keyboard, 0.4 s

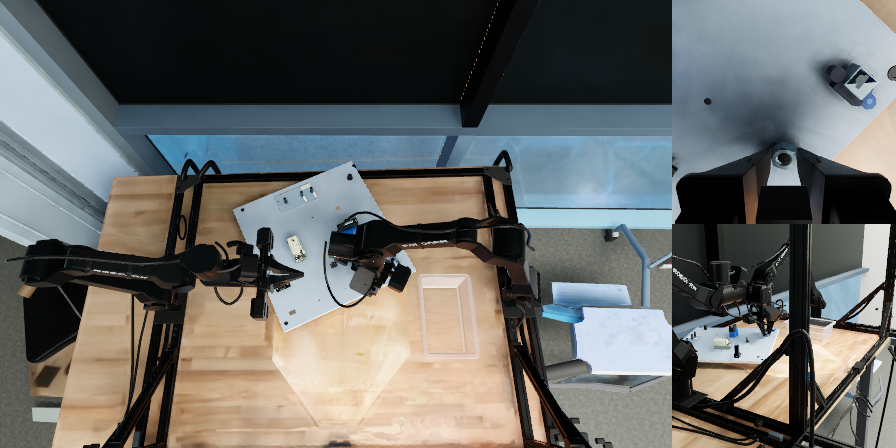R 59 1034 282, -1 100 -5, 89 -2 -46, 20. Camera 1079, -3 92 38, 100 3 0

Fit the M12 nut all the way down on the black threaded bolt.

> f3 s1 e34 l2 x20
